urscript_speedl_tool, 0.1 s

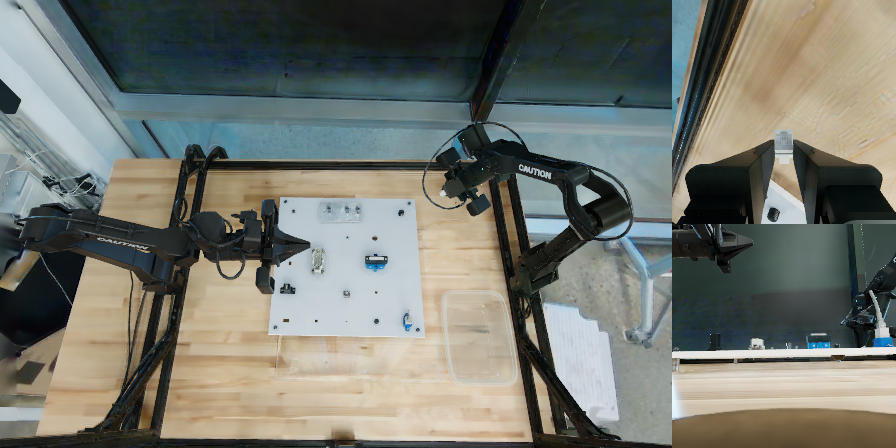R 308 983 564, -34 93 14, 52 31 -79, 15. Camera 1031, 0 91 43, 100 0 0

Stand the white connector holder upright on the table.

speedl(in_tool([-0.036, 0.031, -0.011, -0.02, 0.38, -0.55]), a=5)
rq_move(255)
